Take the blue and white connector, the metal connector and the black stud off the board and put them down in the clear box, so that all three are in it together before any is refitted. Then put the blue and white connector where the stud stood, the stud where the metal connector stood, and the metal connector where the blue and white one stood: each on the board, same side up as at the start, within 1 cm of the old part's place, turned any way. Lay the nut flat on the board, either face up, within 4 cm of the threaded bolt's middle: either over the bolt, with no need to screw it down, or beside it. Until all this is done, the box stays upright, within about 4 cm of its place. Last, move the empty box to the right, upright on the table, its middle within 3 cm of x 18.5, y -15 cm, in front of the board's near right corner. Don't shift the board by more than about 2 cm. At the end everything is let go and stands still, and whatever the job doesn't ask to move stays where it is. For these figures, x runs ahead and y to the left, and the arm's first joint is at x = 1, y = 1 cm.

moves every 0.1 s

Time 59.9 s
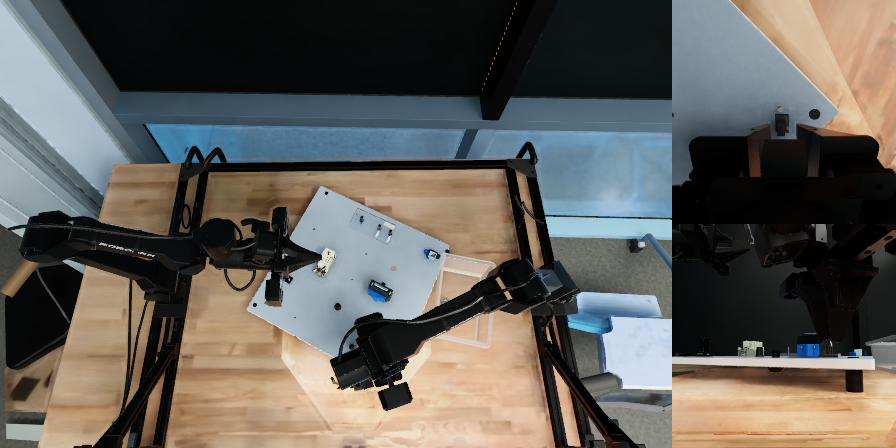C564 R511750288500600502529502404020

R516481514499506503500
R522488519499508504512
R525492522499508505512
R525495524499508505507
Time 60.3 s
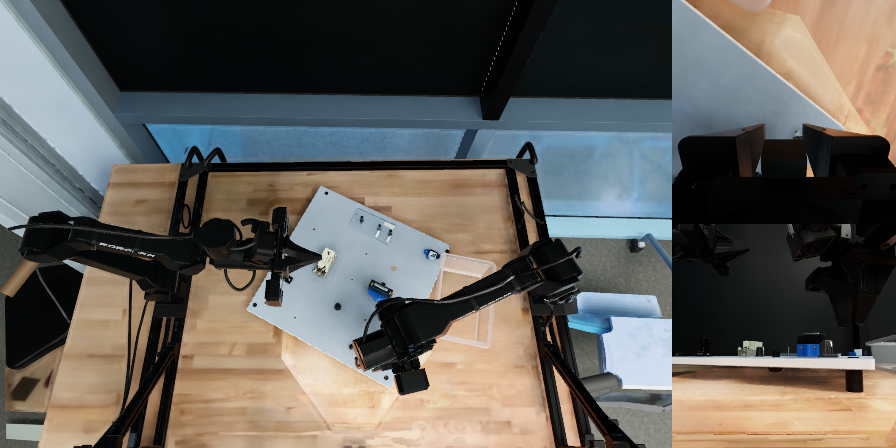C564 R521744296495600501518502402031

R525495523499508505500
R526496523499508504500
R526496523499508504500
R525496523499509505500
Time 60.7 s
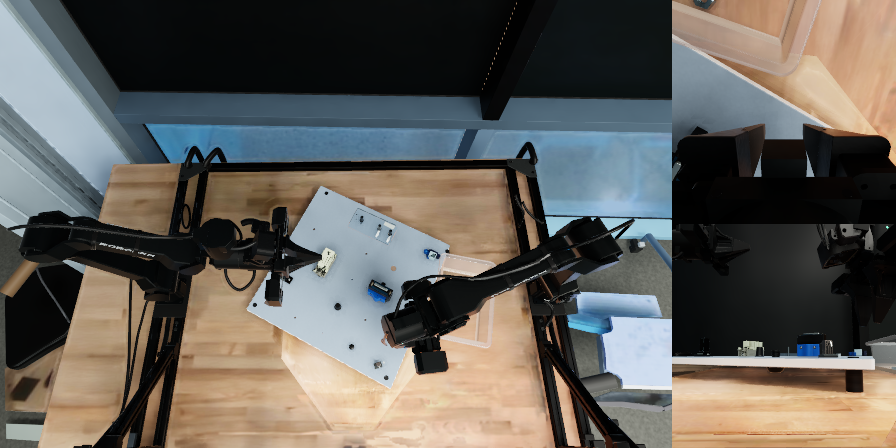C564 R530743304490599501509502400032

R525496523499509505500
R526497523499508504500
R526498523499508504500
R526500523499508504500
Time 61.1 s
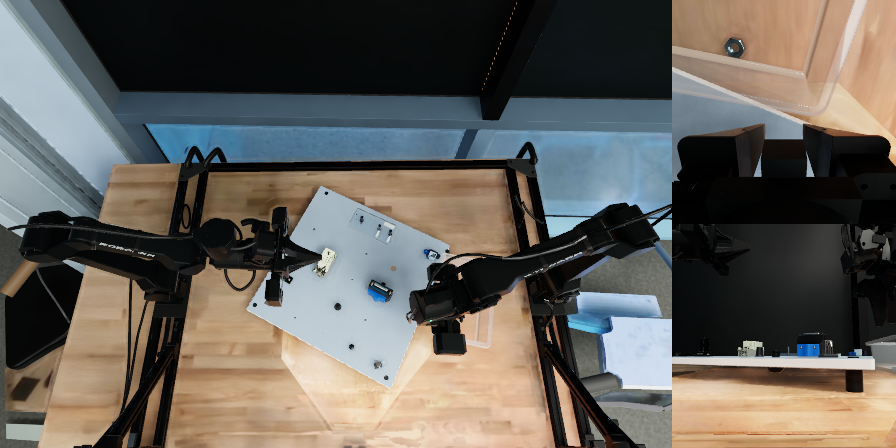C564 R542742313483599502495501400032

R526502523499508505500
R525506523499508505500
R523509521500508504500
R514506513500505503500
